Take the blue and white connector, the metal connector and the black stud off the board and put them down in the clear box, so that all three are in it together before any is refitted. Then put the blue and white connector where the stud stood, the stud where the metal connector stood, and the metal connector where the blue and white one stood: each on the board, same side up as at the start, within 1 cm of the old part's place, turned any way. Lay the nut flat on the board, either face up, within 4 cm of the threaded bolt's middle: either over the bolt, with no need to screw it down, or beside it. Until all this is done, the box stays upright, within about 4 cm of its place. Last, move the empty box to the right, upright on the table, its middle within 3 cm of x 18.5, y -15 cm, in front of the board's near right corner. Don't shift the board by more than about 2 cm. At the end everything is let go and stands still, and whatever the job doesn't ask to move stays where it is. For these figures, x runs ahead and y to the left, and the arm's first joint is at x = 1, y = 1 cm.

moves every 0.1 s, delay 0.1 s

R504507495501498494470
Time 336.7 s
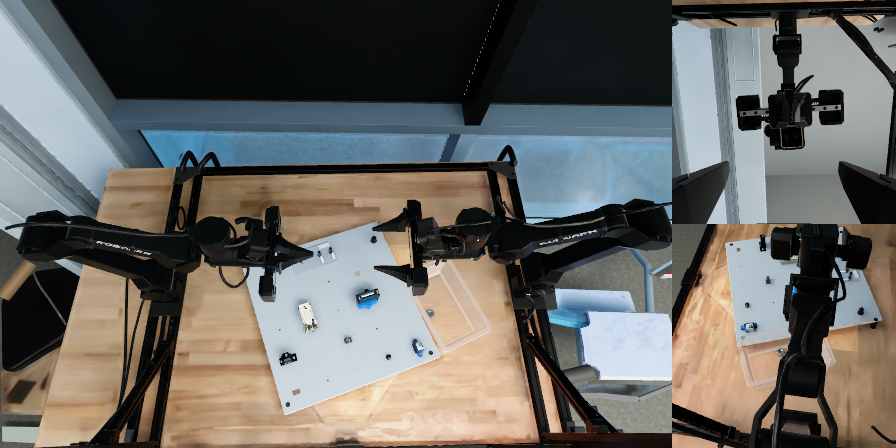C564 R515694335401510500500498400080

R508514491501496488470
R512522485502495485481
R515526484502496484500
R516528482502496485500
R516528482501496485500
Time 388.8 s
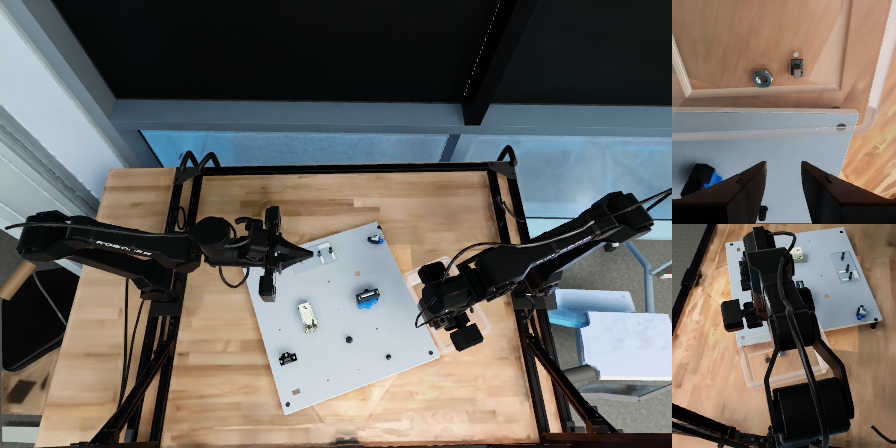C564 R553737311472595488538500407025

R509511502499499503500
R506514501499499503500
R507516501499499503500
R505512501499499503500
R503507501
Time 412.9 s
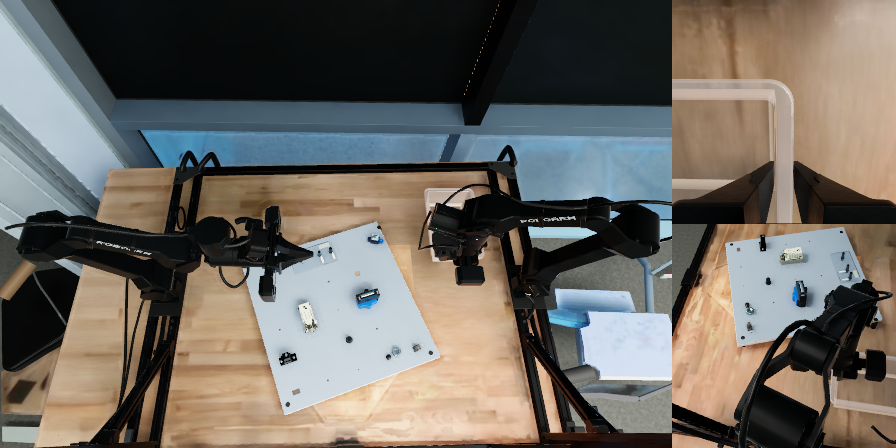C564 R575750352500600501500501400013

hold
R500501499499500500520
R500501499500500500520
R500501499500500499516
R500500500
hold
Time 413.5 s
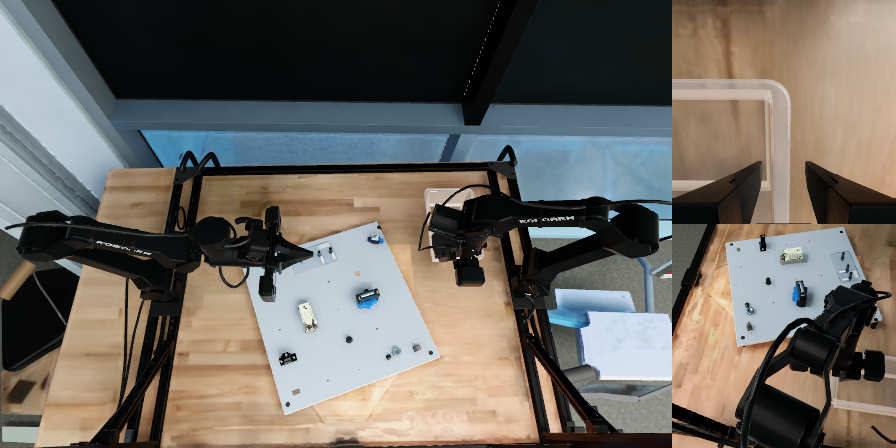C564 R575750351501600500501500400031

hold
hold
R500492501
R500485500
R499475500
R500469500
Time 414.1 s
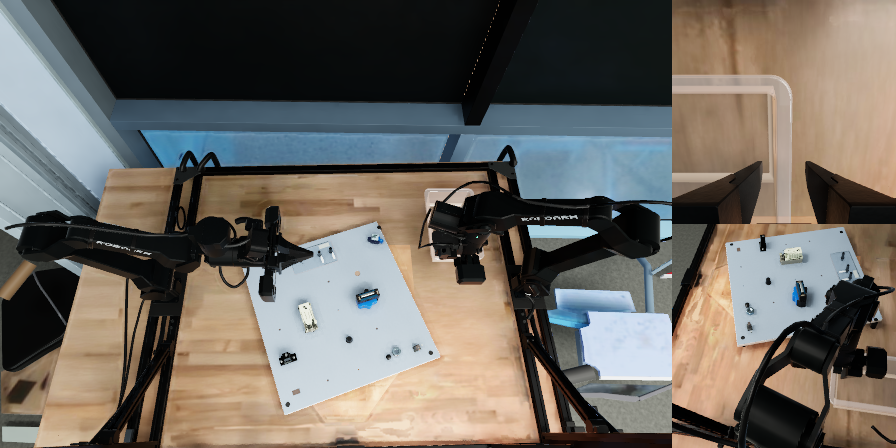C564 R575746351501600500500500400031

R500469501
R500473500
R500485500
R499495500
hold
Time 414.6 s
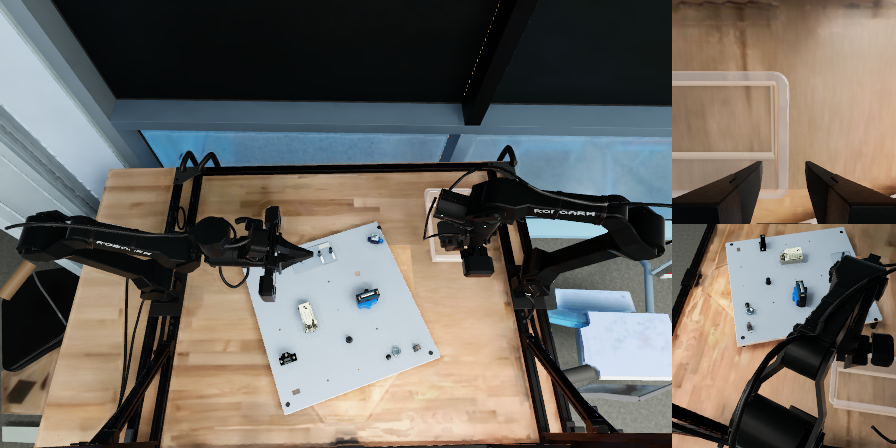C564 R575734351501600500500500400031

hold
hold
hold
hold
hold
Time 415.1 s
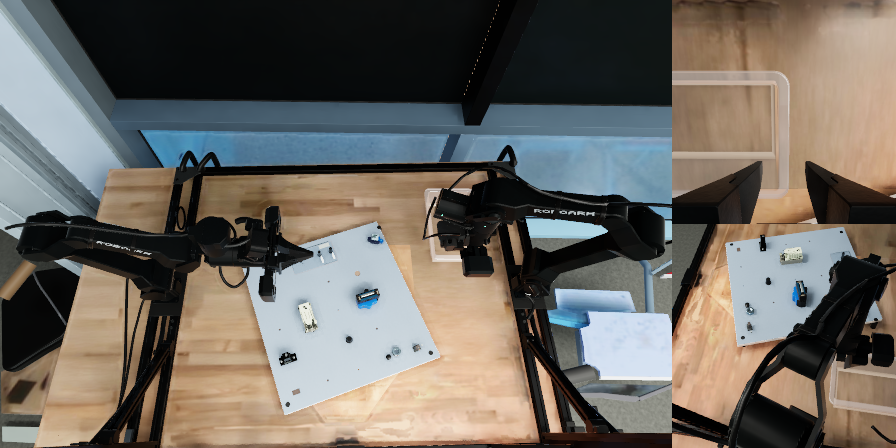C564 R575734351501600500500500400031

hold
hold
hold
hold
hold
